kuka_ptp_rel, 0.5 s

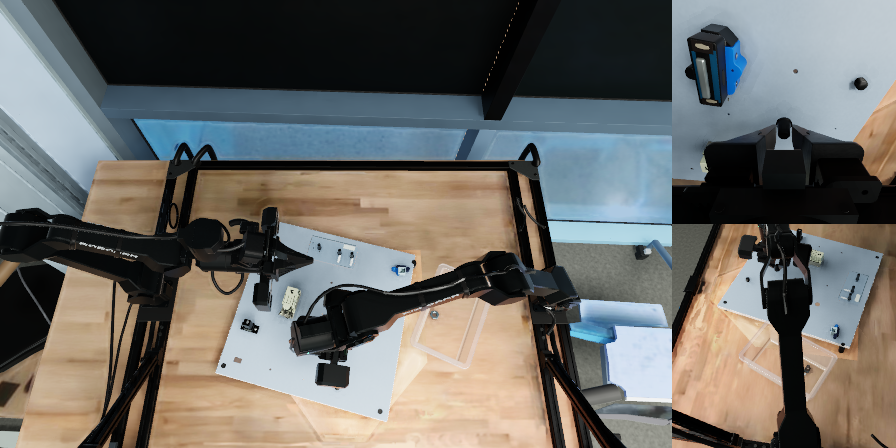R joints 16 134 120 -61 6 19, 499 124 84, 27 -3 -96, 7 100 -1, 15. Camera 470 309 1046, 2 -43 -90, -100 -2 -1

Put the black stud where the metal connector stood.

PTP_REL {A1 -0.54, A2 6.76, A3 7.32, A4 -0.68, A5 -0.39, A6 -1.09}
GRIP(0.1)
